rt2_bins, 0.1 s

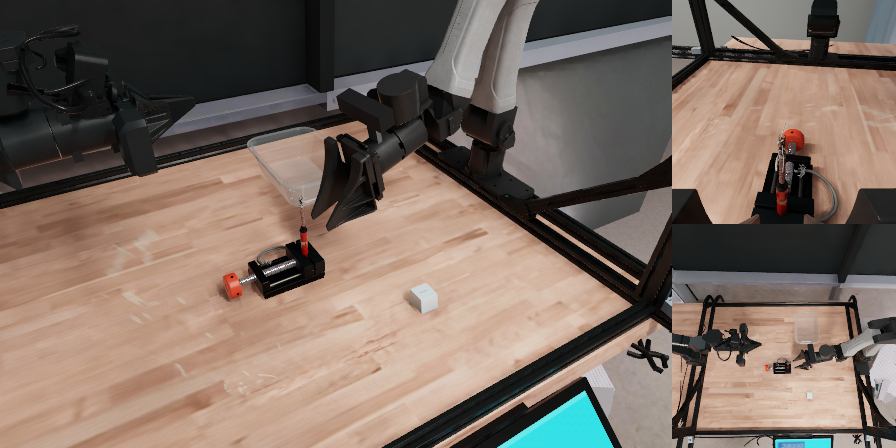R 377 53 82, 95 13 -28, 14 -99 0, 34. Camera 694 614 541, -41 -69 -59, -86 50 1

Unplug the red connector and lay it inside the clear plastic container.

0 129 128 128 128 128 128 137
